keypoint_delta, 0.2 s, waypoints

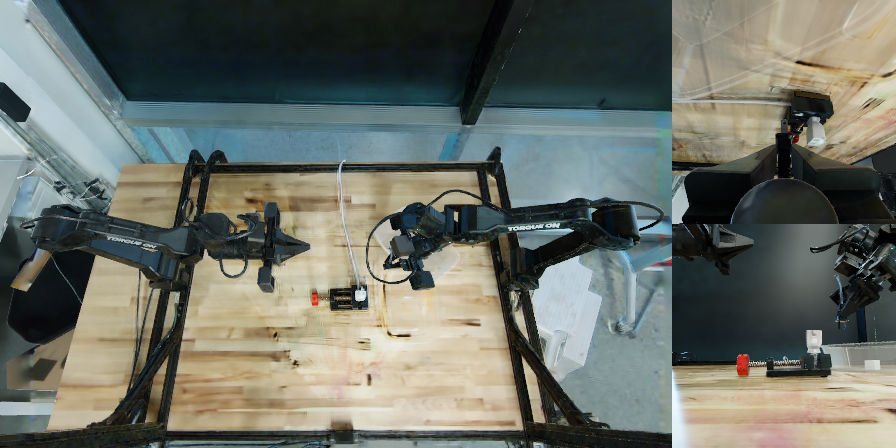R 126 898 313, -62 77 -15, 23 -1 -97, 12. Camera 1019, -1 90 43, 100 1 0

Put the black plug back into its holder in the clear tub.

R525501530506500475504500500
